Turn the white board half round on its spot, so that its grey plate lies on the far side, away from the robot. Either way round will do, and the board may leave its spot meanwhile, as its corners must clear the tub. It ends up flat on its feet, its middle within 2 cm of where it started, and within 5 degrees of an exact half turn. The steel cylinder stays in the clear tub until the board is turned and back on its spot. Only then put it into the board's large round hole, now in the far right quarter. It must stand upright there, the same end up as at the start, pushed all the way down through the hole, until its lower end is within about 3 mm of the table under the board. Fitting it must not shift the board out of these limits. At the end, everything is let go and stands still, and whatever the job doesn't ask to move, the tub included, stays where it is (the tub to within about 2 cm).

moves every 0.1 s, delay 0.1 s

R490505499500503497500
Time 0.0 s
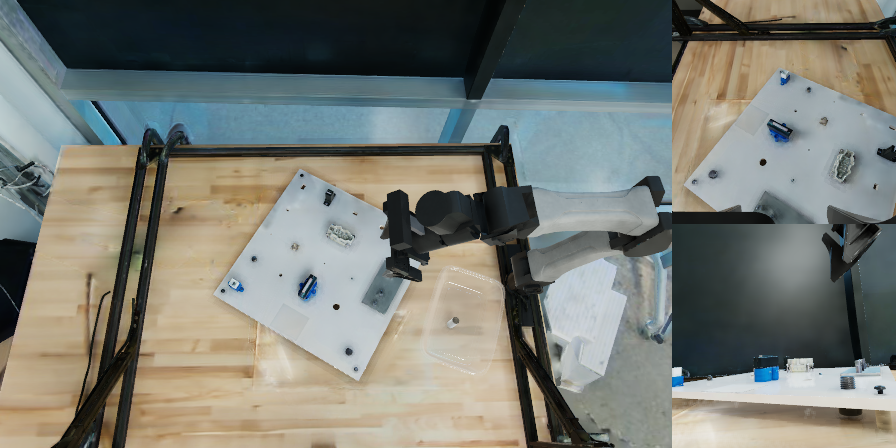C567 R525709323425566500500501600074

R480509499500506494500
R462520497499511488500
R452533496498516482500
R447545496497520478500
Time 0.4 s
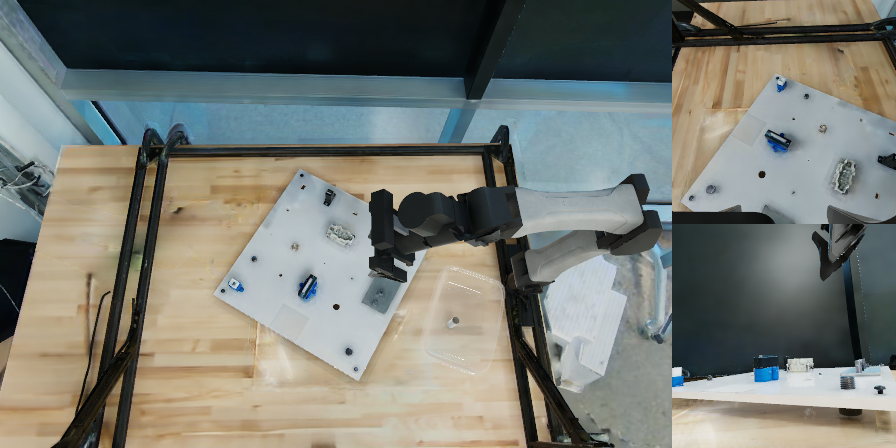C567 R516709322427568503506502600074

R448551497497523475500
R452555497495524475500
R455558497494525475500
R470561498494523476500
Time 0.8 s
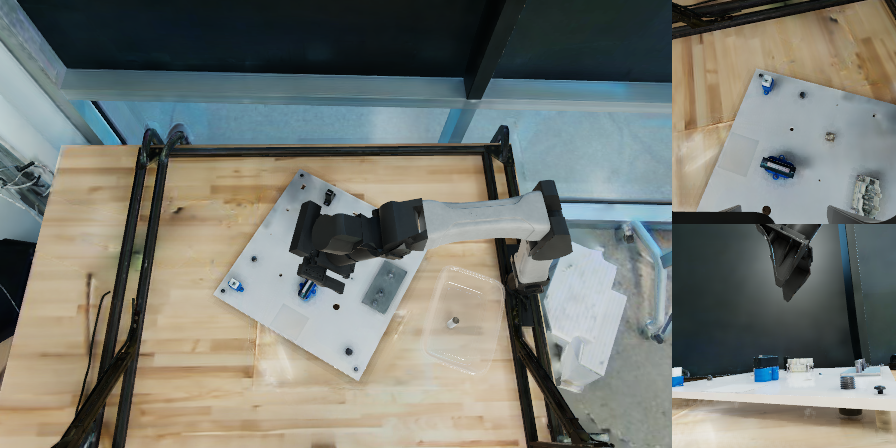C567 R491724321445582513528504596074

R483561499494522476500
R500554501495518478500
R508546501495515481500
R513535502497511485500
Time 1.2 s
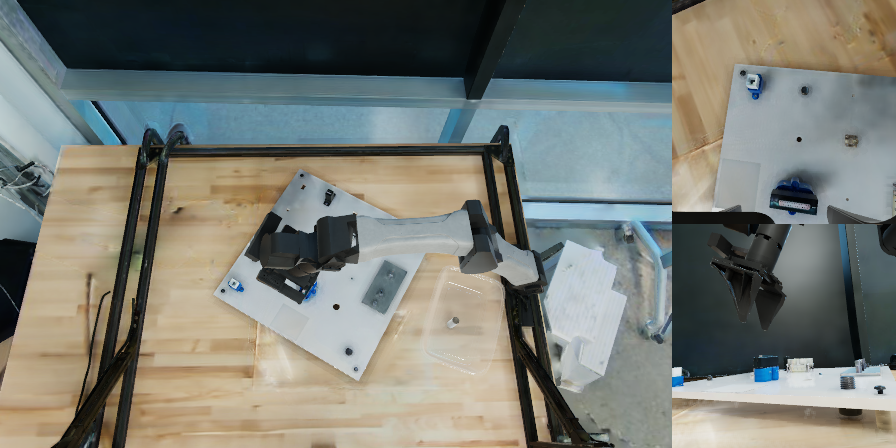C567 R483737319459590515542505590074

R513527503498508489500
R510521502498505492500
R508518501499504493500
R508518501499503493500
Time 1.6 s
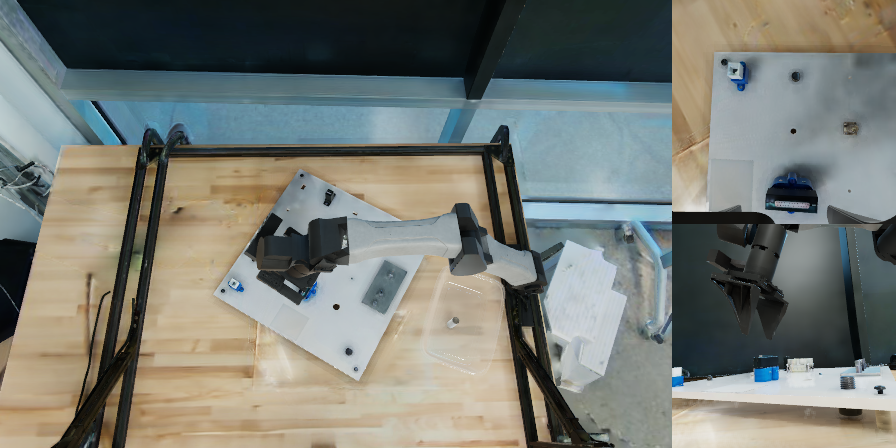C567 R484740320465592515549504587074

R508518501499502493500
R507517501500502493500
R507517501500501494500
R506515501500501494500
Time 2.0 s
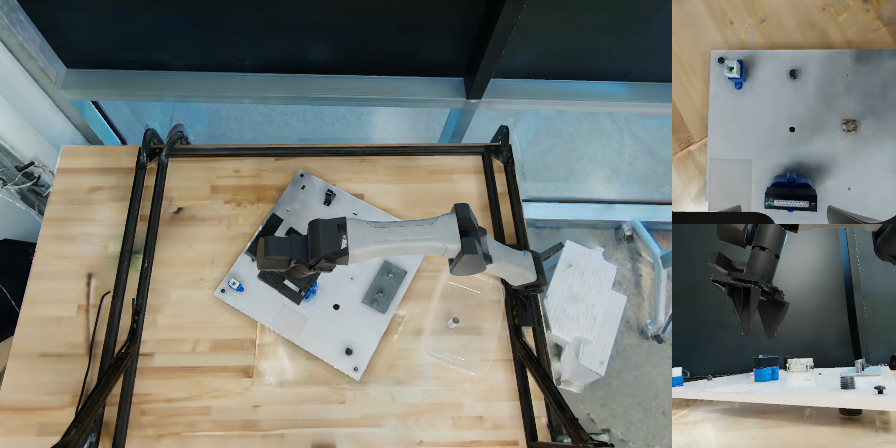C567 R485741320466593515550504587074

R505511501500501496500
R504507501
R502502500
hold
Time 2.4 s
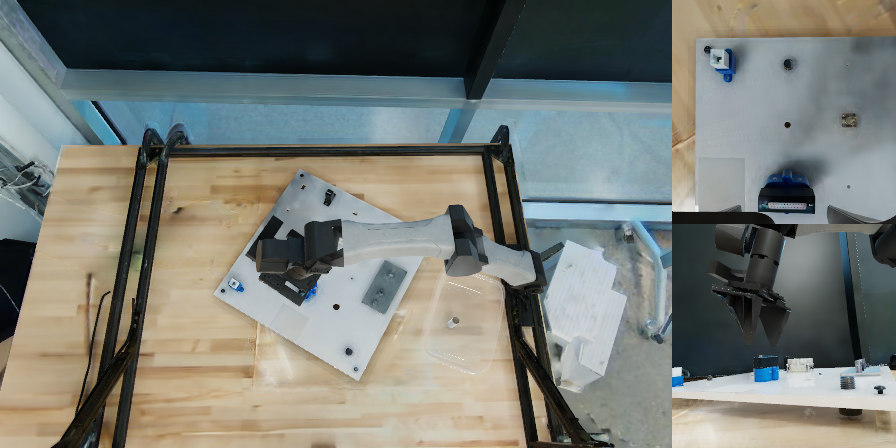C567 R486744320470594516551502586074

hold
R502511500500500498500
R502518501500500496500
R500522501499500496500
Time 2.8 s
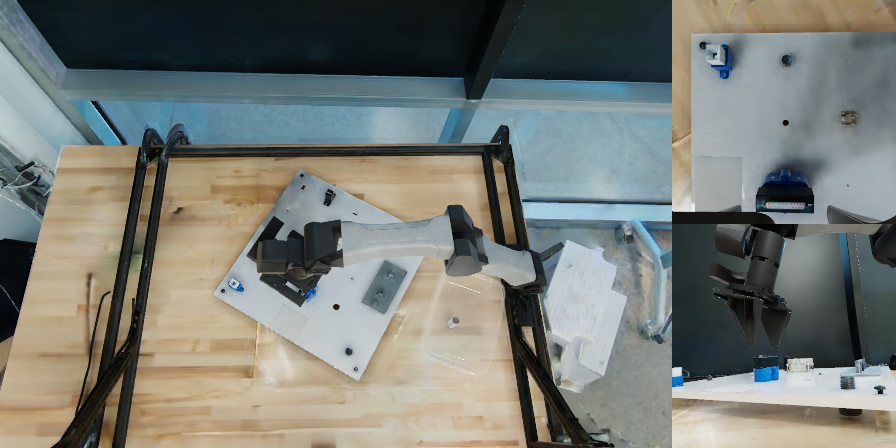C567 R487746320472595516551501586074

R498520501499500497500
R497518501
R496515500
R494512499
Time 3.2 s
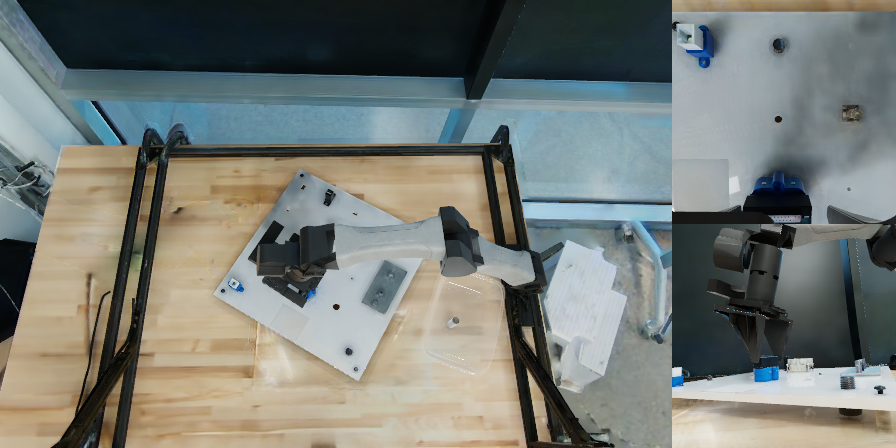C567 R488752321478596516551498586074

R493511498
R492509498500499503500
R493510498500499503500
R493508498500499503500
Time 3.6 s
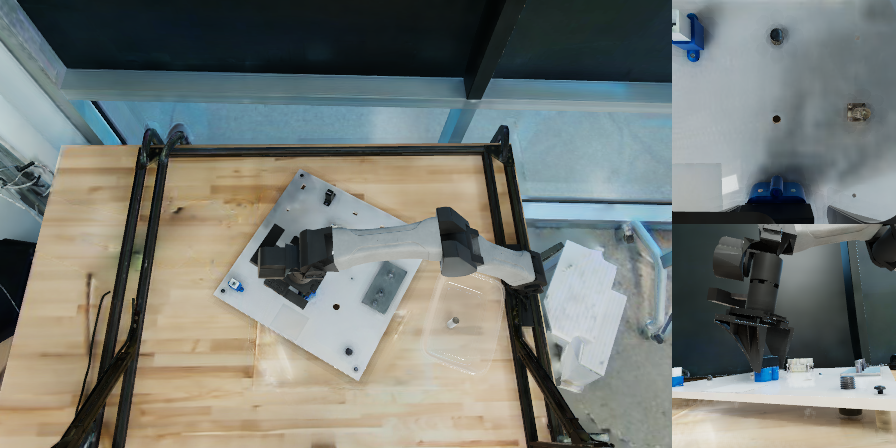C567 R489756321479596516551497586074

R493505498500499503500
R492500498500499504500
R492498498499499504500
R493498498499499503500
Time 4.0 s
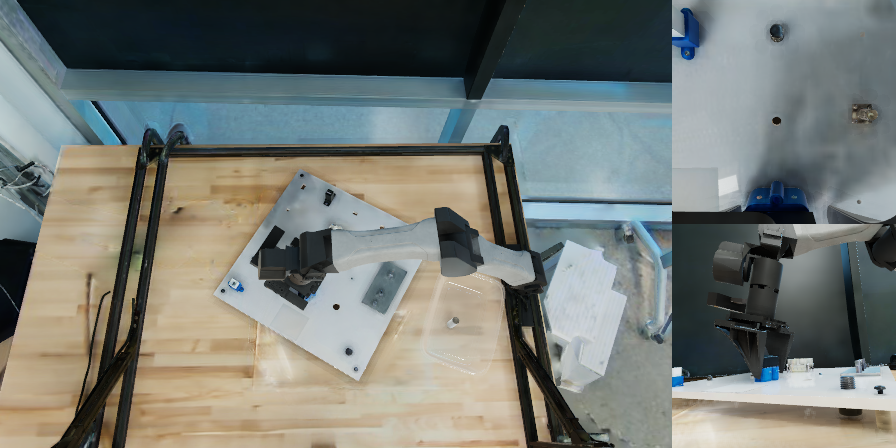C567 R489758321478596516551497586074

R494497498
R494497498
R494497499
R495497499
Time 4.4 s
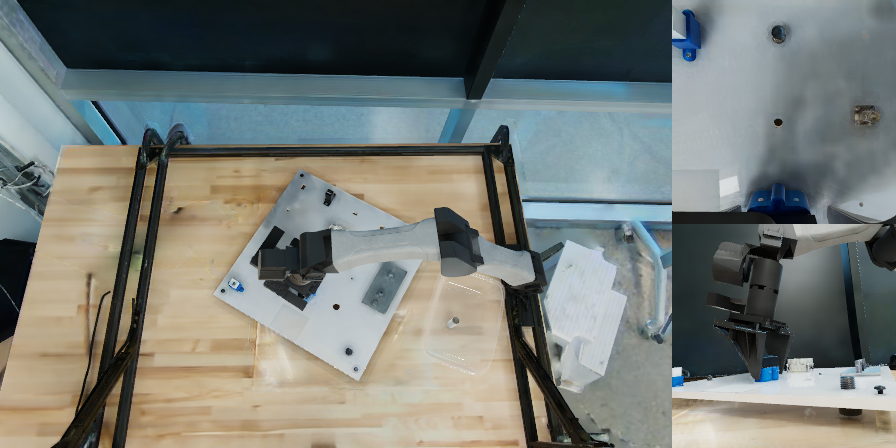C567 R488758321478596516551498586074

R497497499
R498498500
R498498500
R499498500
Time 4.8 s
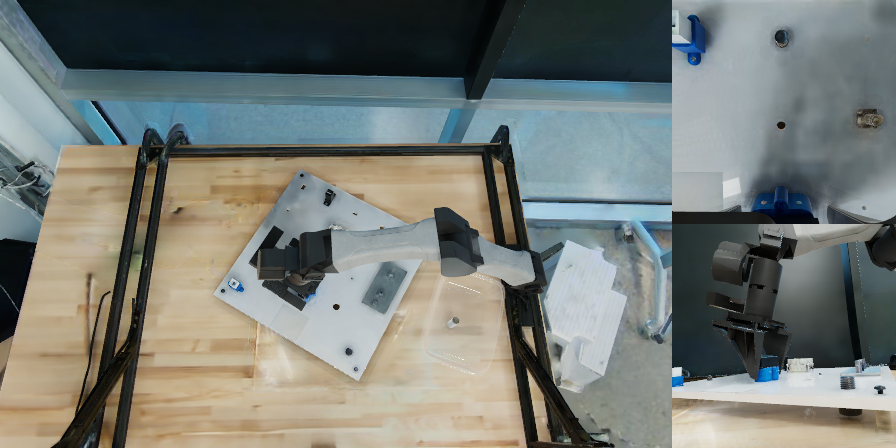C567 R487758321476596515551499586074

R499498500
R499498500
R499498500
R499498500
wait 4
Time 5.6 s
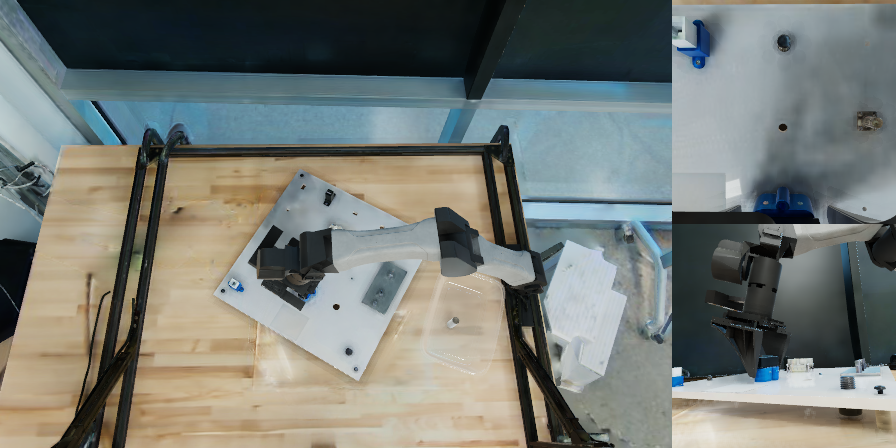C567 R487758321476596515551499586074

R501500500500500500460
R501500500500500499460
R501500500500500499460
R502500501501500499460
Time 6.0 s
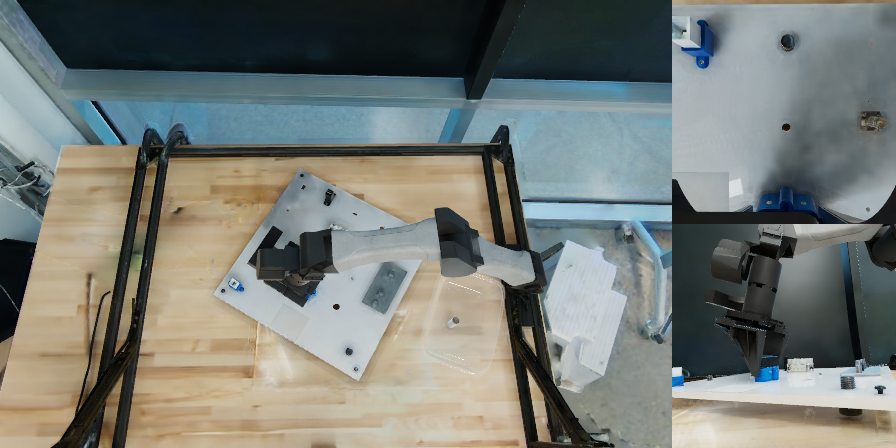C567 R486758320475596514551500586054

R502500501501500499460
R502500501501500499460
R502495501500500500490
R502490501
R502482501499500500490
R502473501498500501490
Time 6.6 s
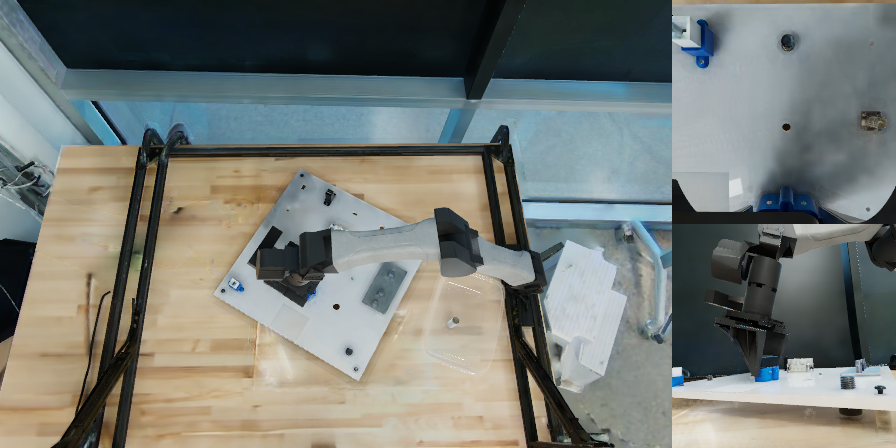C567 R486758320476596514551500586054

R502473501497500502490
R502473501497500503490
R501477502496501504490
R501480502496501505490
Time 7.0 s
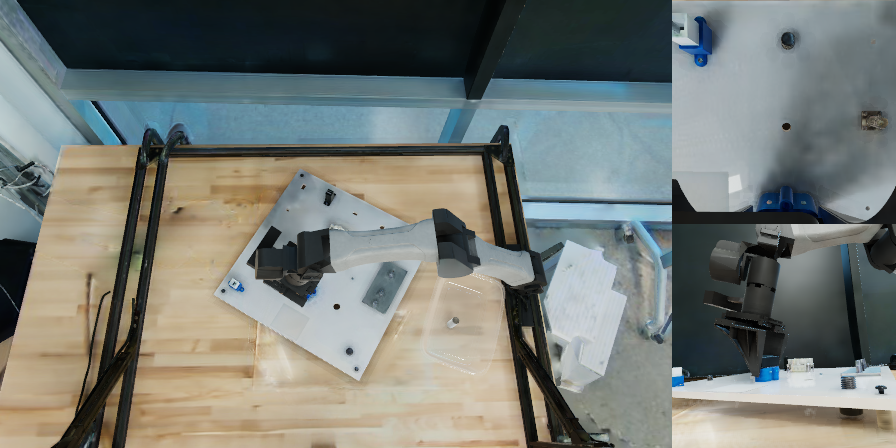C567 R487758320477596514551500586054

R500482501496501505490
R500481501496501505490
R500481501496501504490
R500481501496501504490
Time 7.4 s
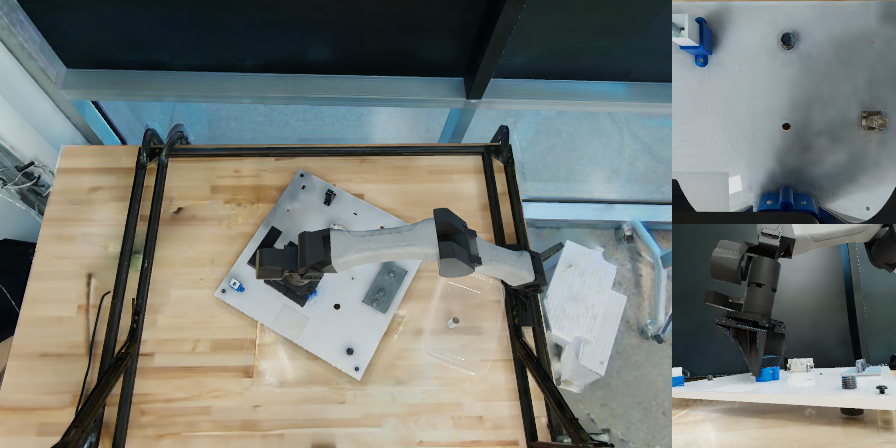C567 R487758320477596514551500586054

R500481501496501504490
R500481501496501504490
R500482501496501504490
R500482501496501504490
R498483501497501504490
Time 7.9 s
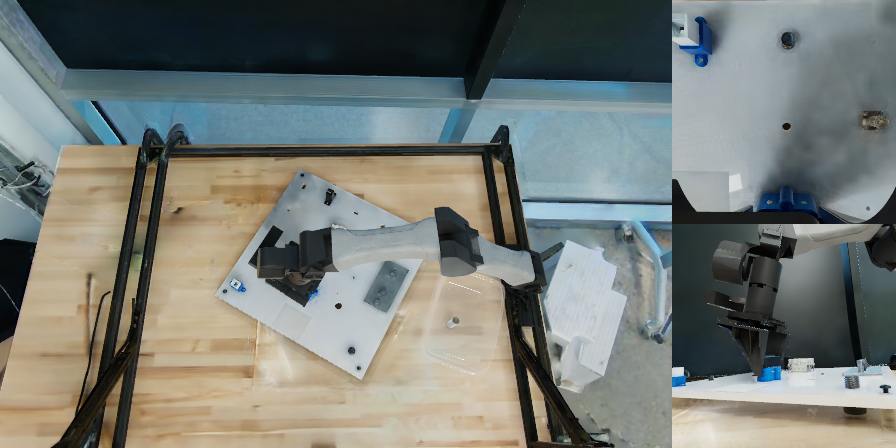C567 R488757320477597512550500587054

R495483499497502505490
R494484497498502505490
R494485496499501505490
R494487495499501504490
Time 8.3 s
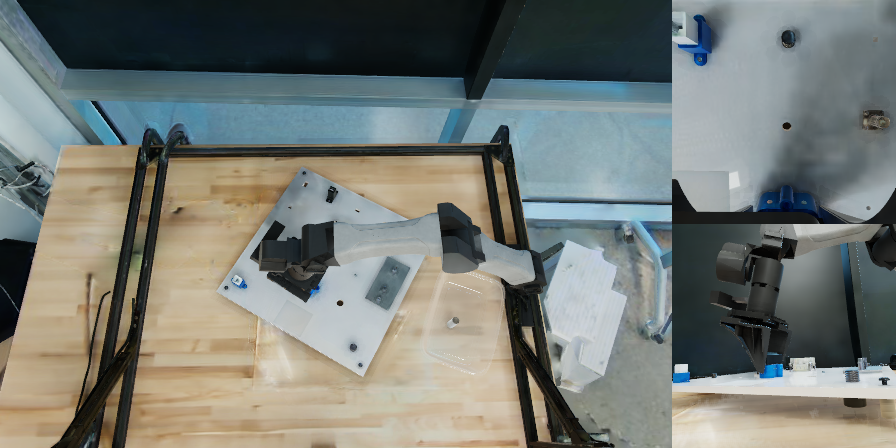C567 R488756322477597510550503586054

R494489495500501504490
R494490495500501504490
R494490495500501504490
R494490497500501504490
R494491498500501504490
R495493498501500503490
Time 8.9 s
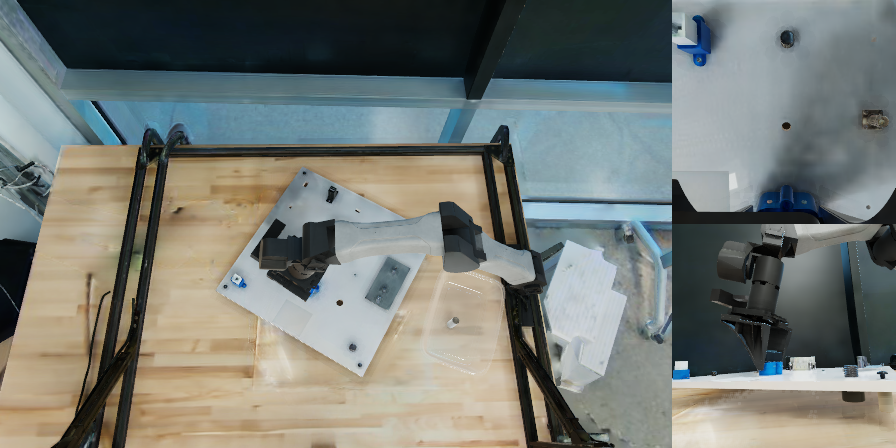C567 R488755321476597510551504586054

R495495499
R495496500
R495497500
R496497500
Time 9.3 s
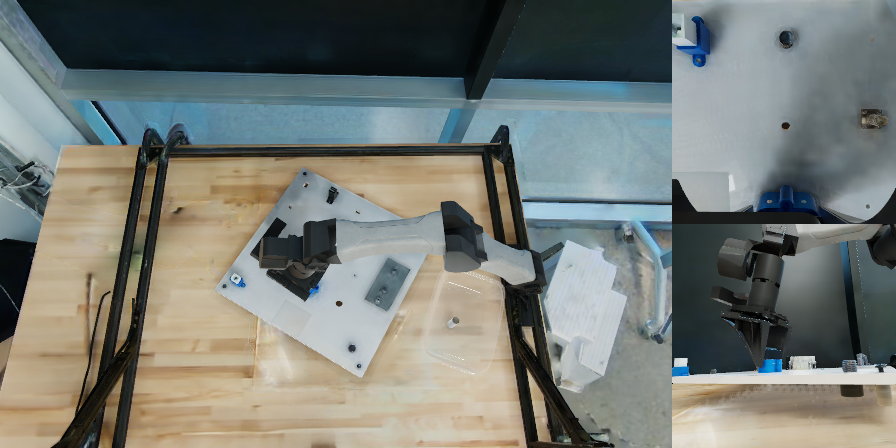C567 R488754321475596509552506585053

R497499501
R497500502
R497500503
R497500504
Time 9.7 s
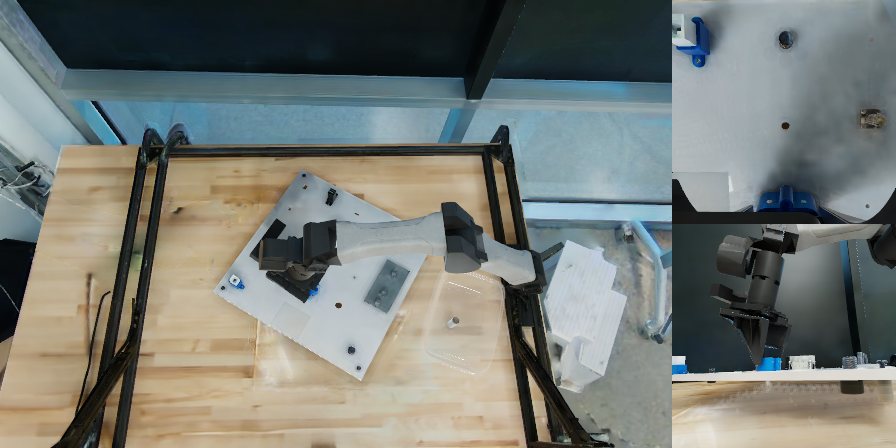C567 R488753320475596509552506585053

R497501504
R498501504
R498501504
R498501504
R493501505502492501490
R489501505502484501490
R486501505502477501490
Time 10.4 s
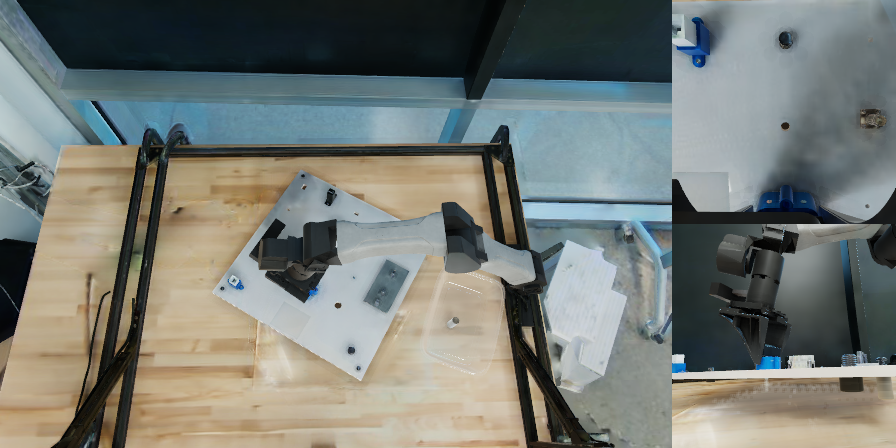C567 R486751319472596507549508587053

R487508506503472499490
R498519506504470495490
R509528505505470491490
R517532505506470489490
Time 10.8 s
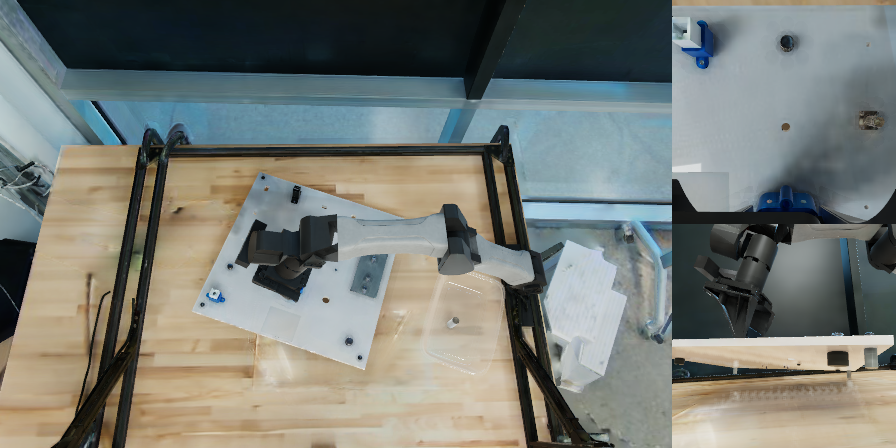C567 R479745317463593498524512596053

R517530504505471490490
R513526505505470492490
R510524507505470494490
R509523508505470495490
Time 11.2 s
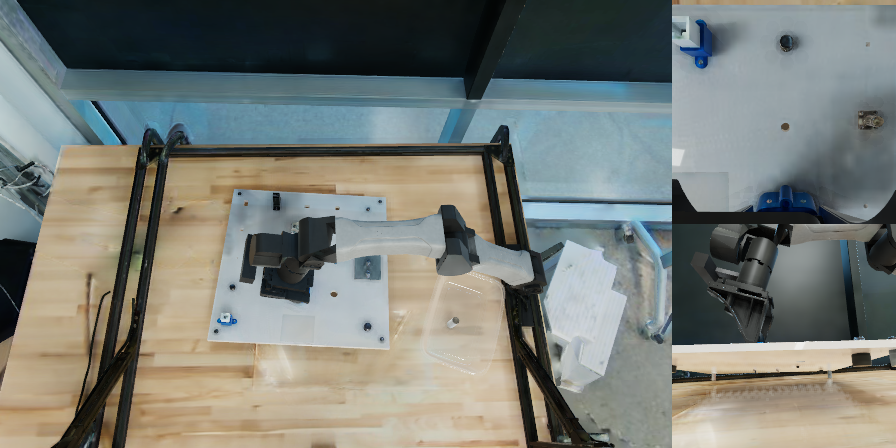C567 R483747316468594489499511599054

R509523508505470496490
R510522508505470496490
R512521509505470497490
R517521509505470497490
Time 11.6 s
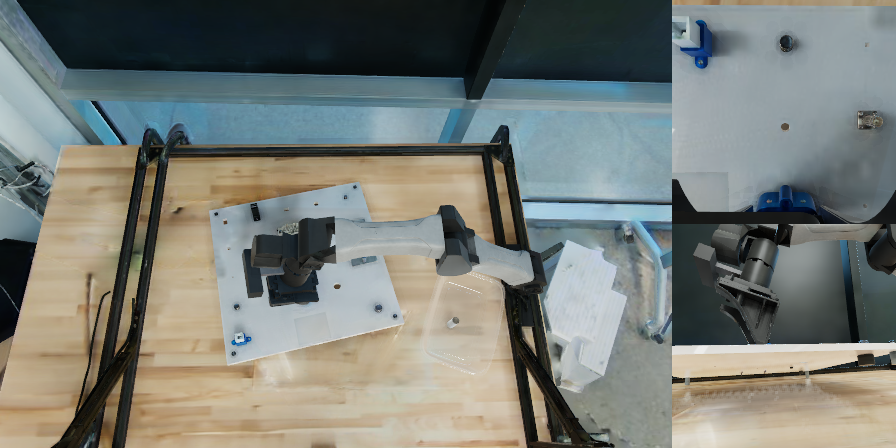C567 R485748316472594482472510596054

R521520509504470497490
R524511508502470498490
R525503502499468499490
R527500499497467500490
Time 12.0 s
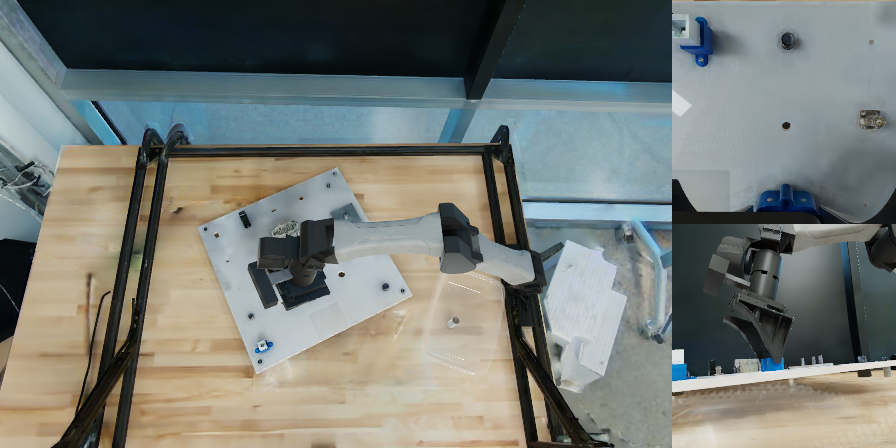C567 R490753320479596484454505589053

R529500496496466500490
R529500498496466500490
R528500500496466500490
R527501504496467500490
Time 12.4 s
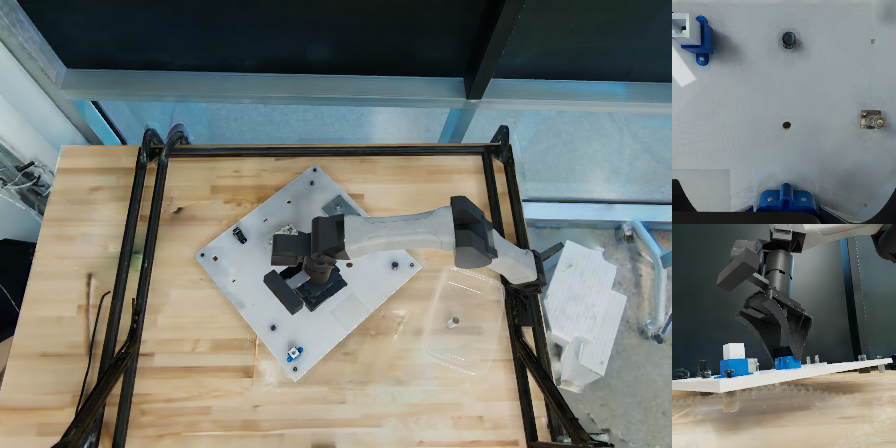C567 R497752321486597478432506573053

R527502506496467500490
R527503508496467499490
R527502509496467499490
R521508505496475499490
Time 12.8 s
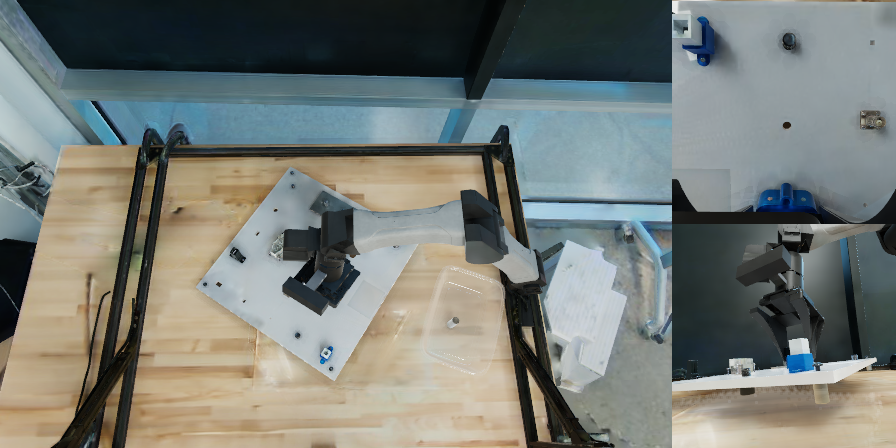C567 R504752324493596474413506549053

R516514500496483500490
R511517496497490502490
R508519494498493505490
R507517493498494503490
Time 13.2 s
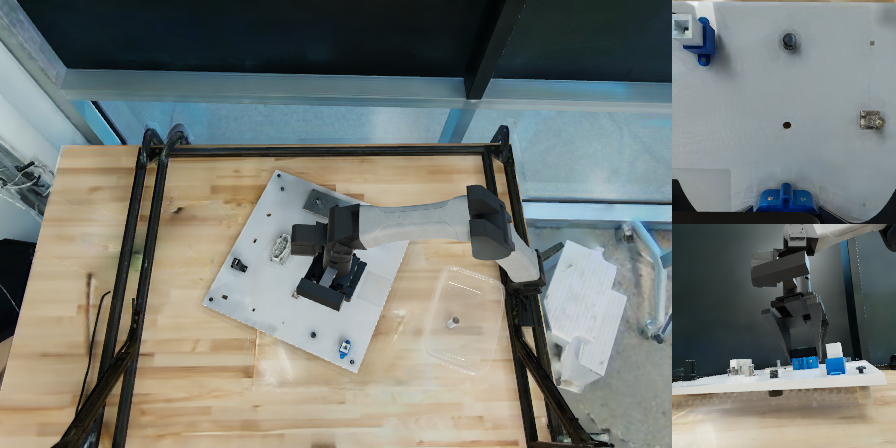C567 R506753326493596475408504540054

R505514492497495502490
R504511492496495500521
R504511492496495500521
R504510492496495500520
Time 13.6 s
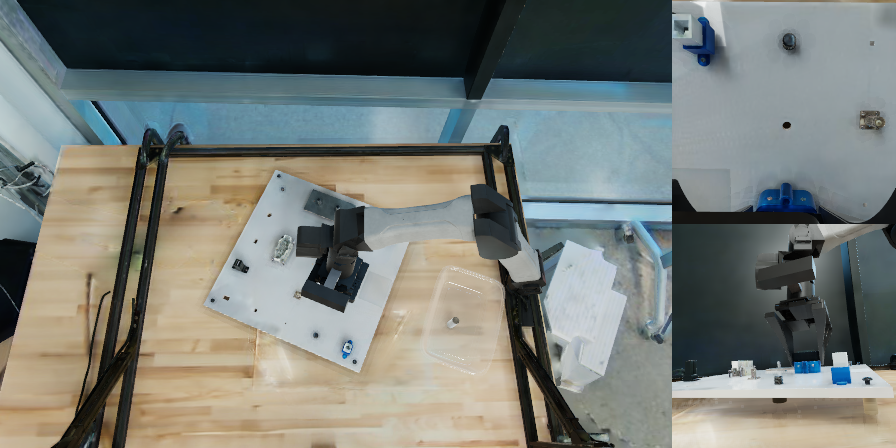C567 R505752326487596475407497537072

R509521492496497495500
R519545494496499485500
R530561495496500478500
R532560496497501477500
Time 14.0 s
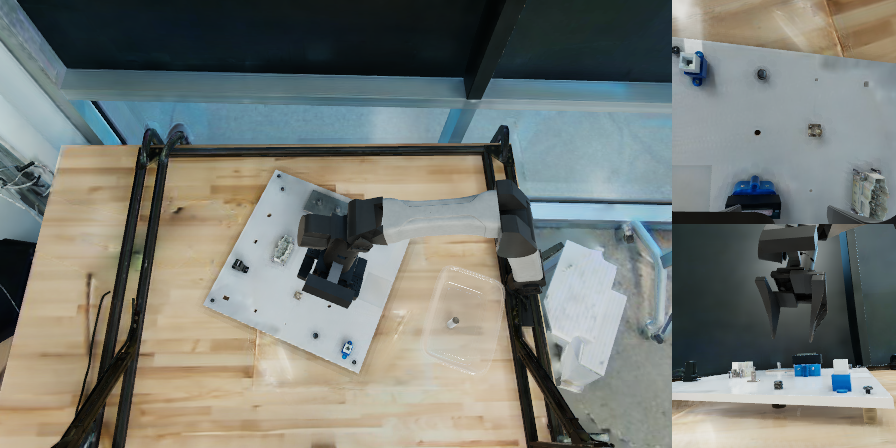C567 R500744325475593474407485534074

R528538497498501480500
R519509499499501486500
R512483501500501491500
R503467501500501496500
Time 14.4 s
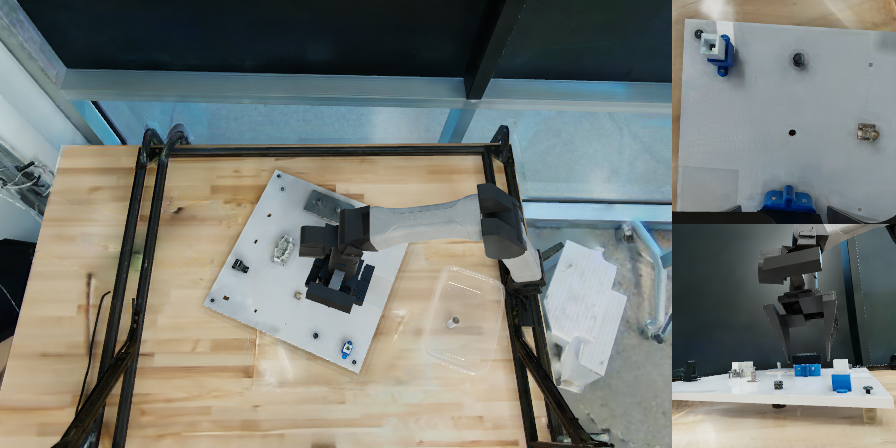C567 R507750324490595472406500534074

R501476501
R506491501500501496500
R509504501500501494500
R507505501500501495500
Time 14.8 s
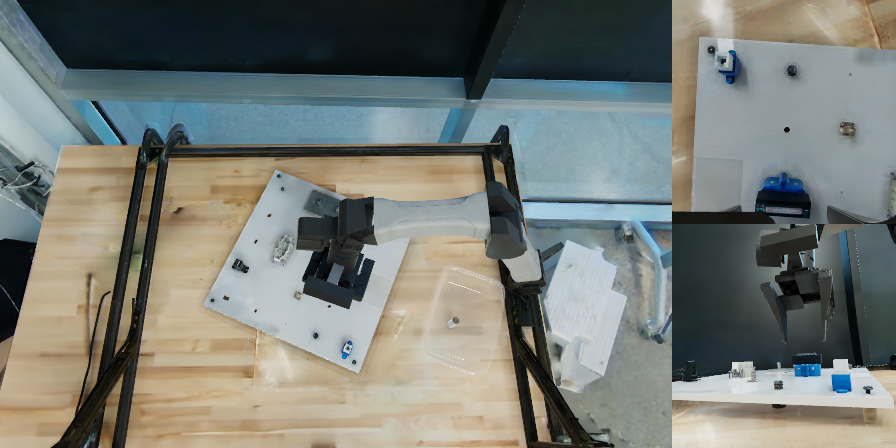C567 R506743324489595472406499534074

R504505501500501497500
R502505502
R501504502
R501504501
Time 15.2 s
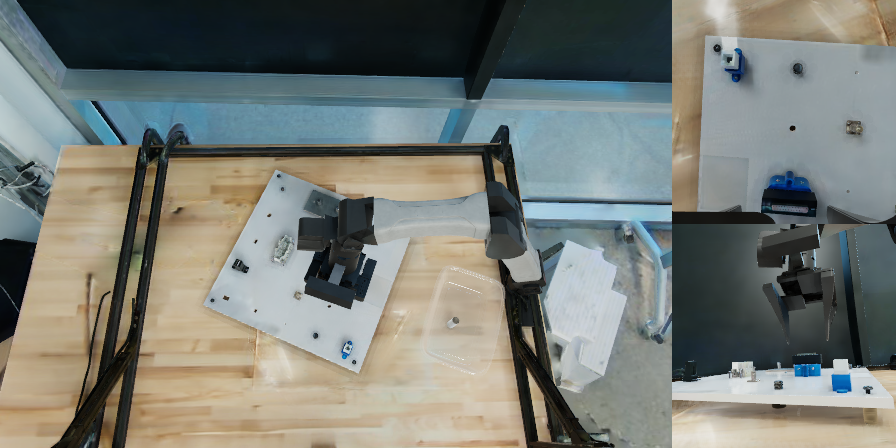C567 R507743324490595471406500534074

R500504500
R499504500
R499502500
hold
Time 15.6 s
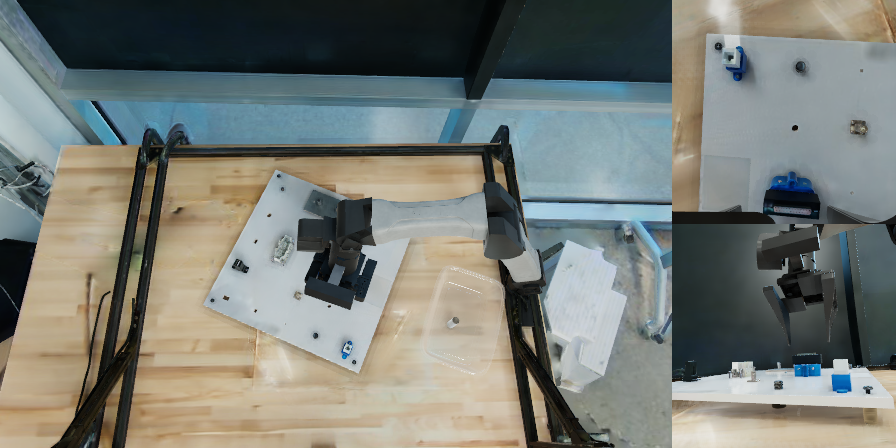C567 R507744324492595471406502534074

hold
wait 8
R499499501501510500500
R499498501501520500500
R498497503501536500500
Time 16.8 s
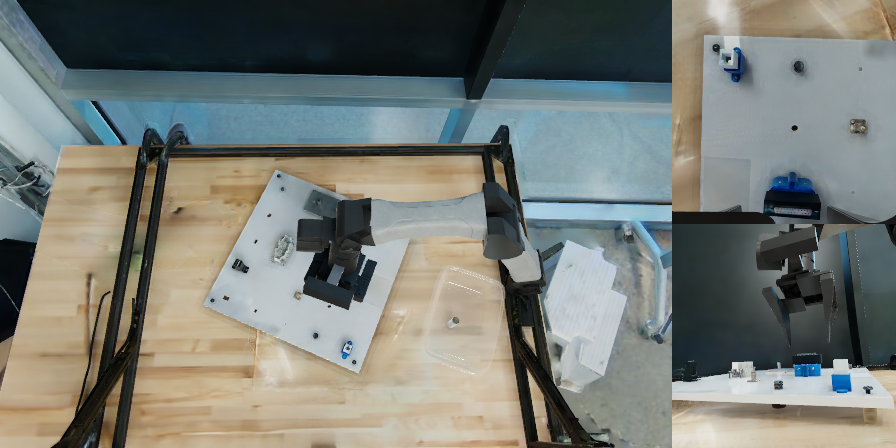C567 R507744324491595472408503538074

R498497504502549500500
R499495505503561500500
R499490505503570501500
R497486505504575502500
